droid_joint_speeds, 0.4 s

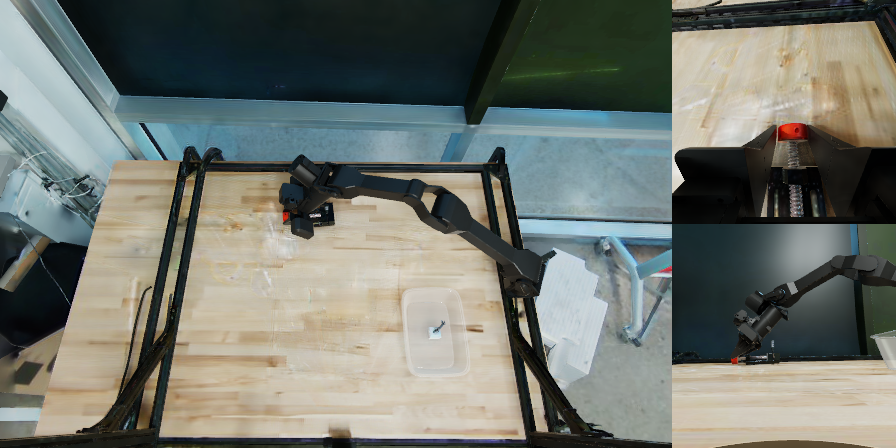R joints -23 153 131 -31 -22 -18, 616 -191 29, 66 12 -74, 8 -99 -9, 33. Camera 476 306 1034, 0 -43 -90, -100 -1 0

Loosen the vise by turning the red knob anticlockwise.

[0.00, -0.01, -0.04, 0.03, -0.01, 0.02, 0.44]
